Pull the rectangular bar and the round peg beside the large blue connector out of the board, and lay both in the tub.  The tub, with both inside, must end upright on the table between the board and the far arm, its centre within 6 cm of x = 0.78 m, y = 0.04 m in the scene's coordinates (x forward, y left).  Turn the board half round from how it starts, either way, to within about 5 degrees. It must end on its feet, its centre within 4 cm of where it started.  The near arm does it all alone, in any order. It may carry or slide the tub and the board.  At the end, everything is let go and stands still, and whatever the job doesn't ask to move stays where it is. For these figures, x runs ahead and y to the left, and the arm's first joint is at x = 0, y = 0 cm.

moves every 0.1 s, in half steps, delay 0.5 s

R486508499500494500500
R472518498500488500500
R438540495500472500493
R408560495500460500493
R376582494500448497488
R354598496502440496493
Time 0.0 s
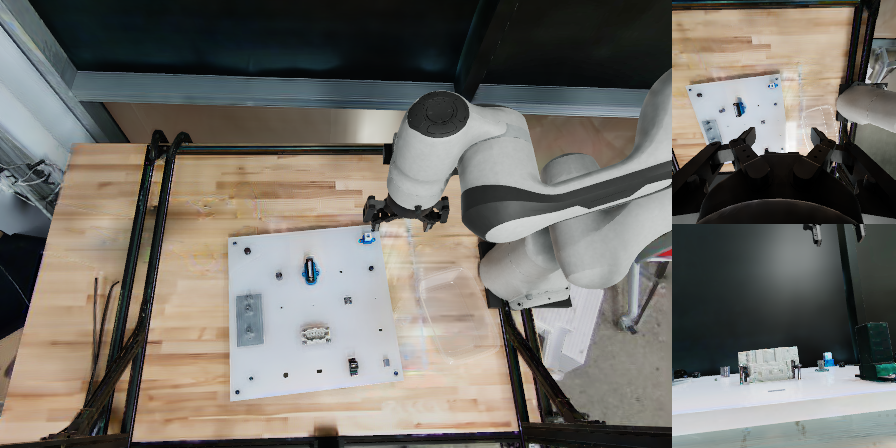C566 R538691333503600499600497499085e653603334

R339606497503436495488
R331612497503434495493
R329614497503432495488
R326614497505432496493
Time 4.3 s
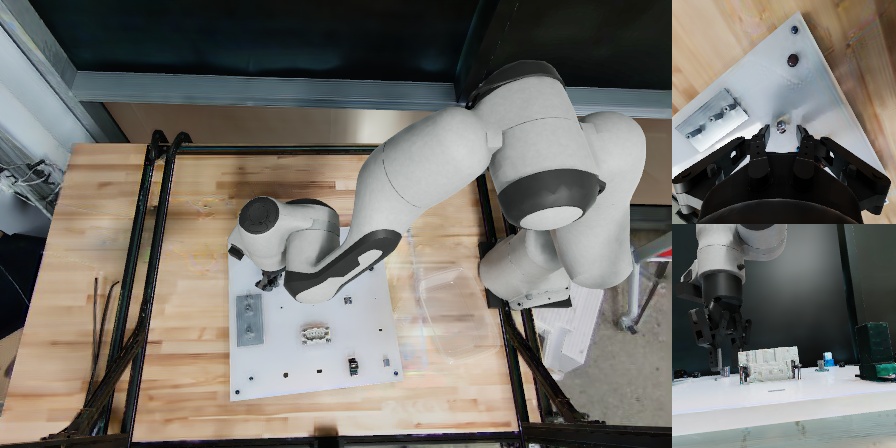C566 R477752328502600501548498587039e566615329

R497506500
R500504500
hold
hold
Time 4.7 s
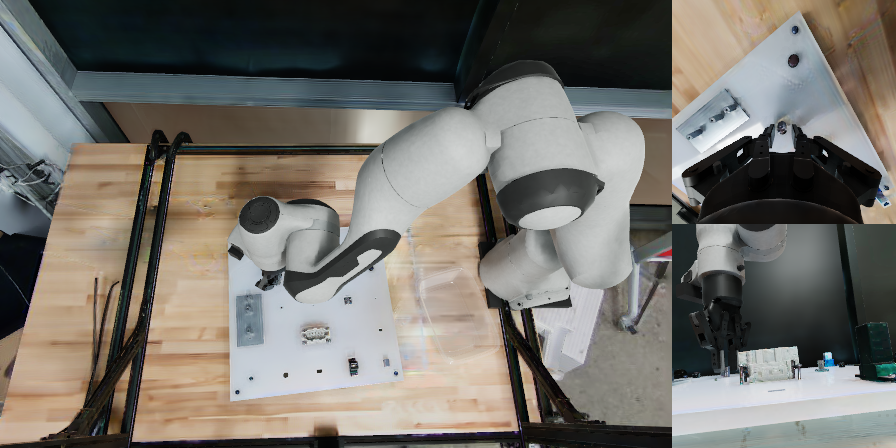C566 R476752328501600500549499587028e566615329

hold
R500498500500500500472
R500498500500500500472
R500498500500500500475
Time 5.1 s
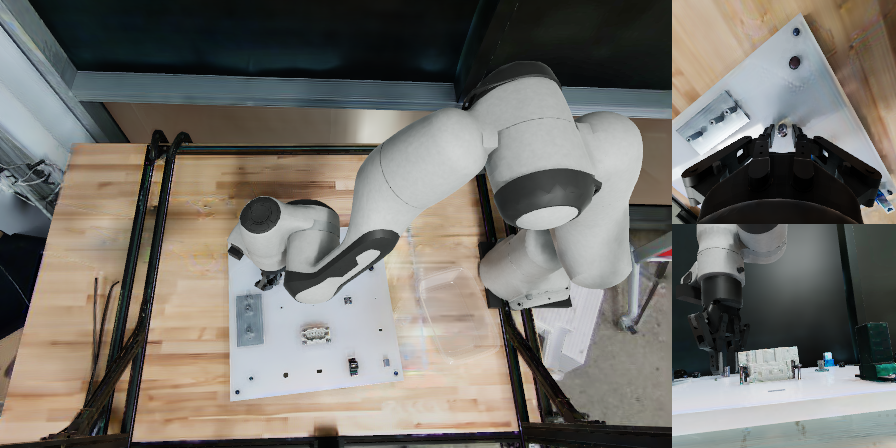C566 R476753328501600500548500587028e565615330

R501500502500500500484
R501500502500500500485
R501500502500500500485
hold
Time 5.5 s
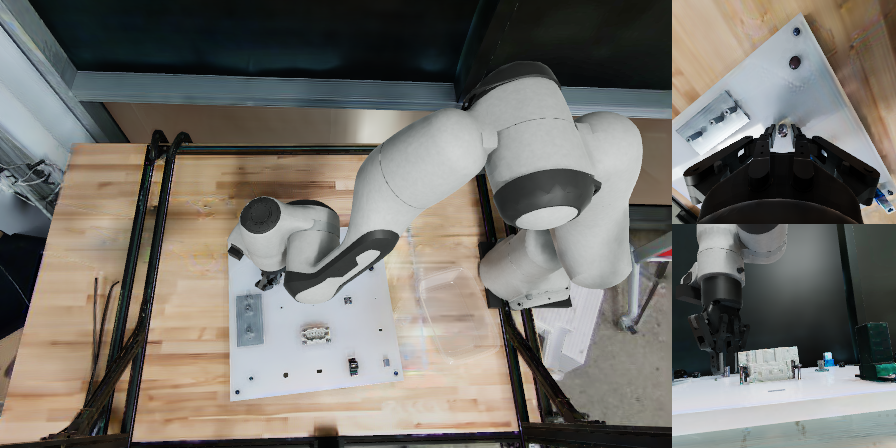C566 R475753328500600500548500587016e565615330

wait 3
R503486500
R503472500
R503454500
R503438500
R503422500
R503412500
R513388500502496499490
R523368496500494497490
R573378487497482487490
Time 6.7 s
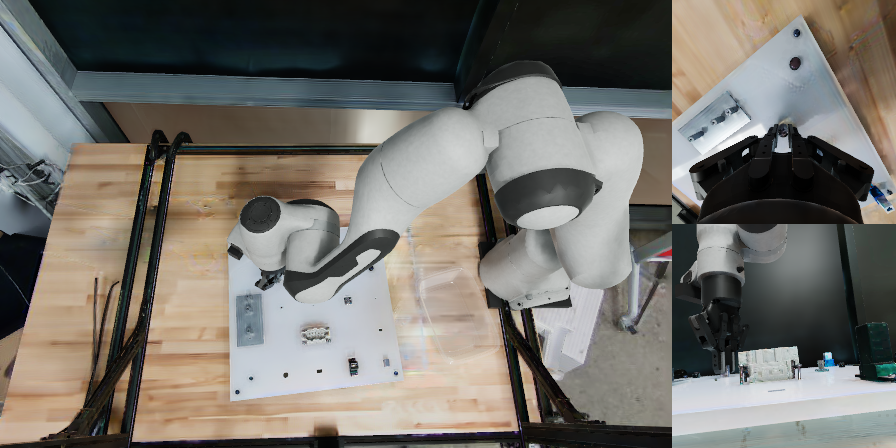C566 R475751328500600500548500587015e567614330

R622396479493472480490
R667438473492464472490
R692474469491460468490
R705496468491458465490
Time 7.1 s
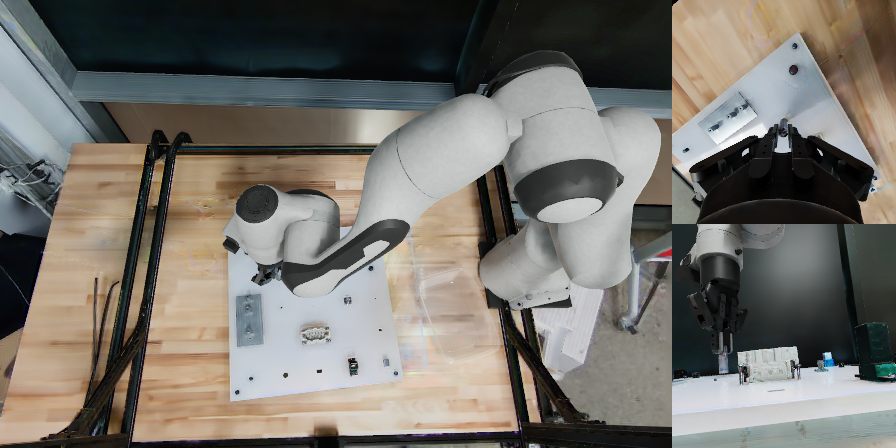C566 R475739328500600499548501588016e573609330

R705504468491456465490
R704504470494456466490
R701502469495456467490
R698500469498456467490
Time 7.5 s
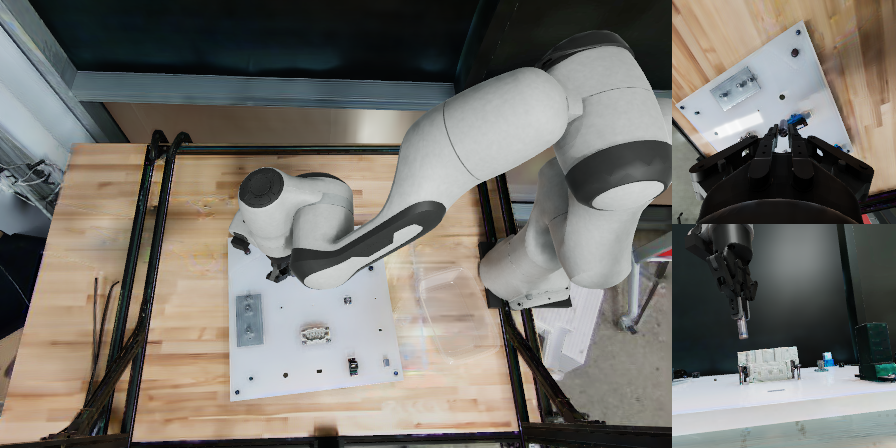C566 R491728324511599496533500594016e585603331

R698498469499456469490
R696498471504456468490
R696498473504454468490
R683498480506456471490
